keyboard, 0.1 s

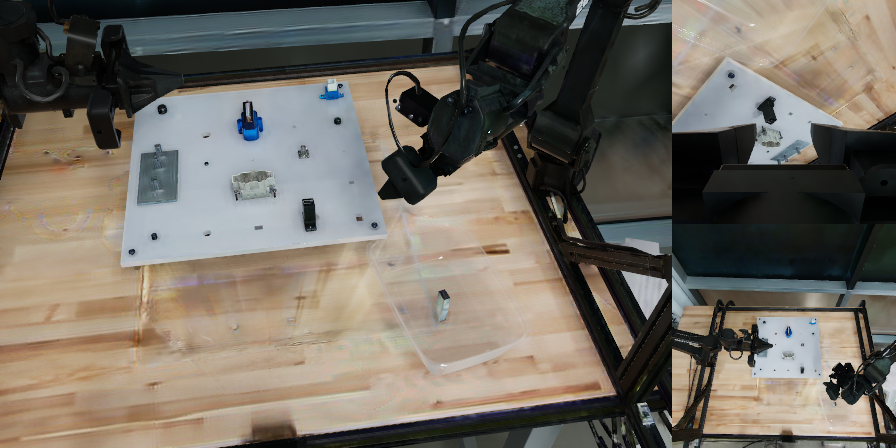R 73 586 601, -60 79 12, -53 -29 -79, 47. Camera 759, 0 74 67, 100 0 0

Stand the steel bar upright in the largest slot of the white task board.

> d7 f6 s8 k2 e2 l3 x9
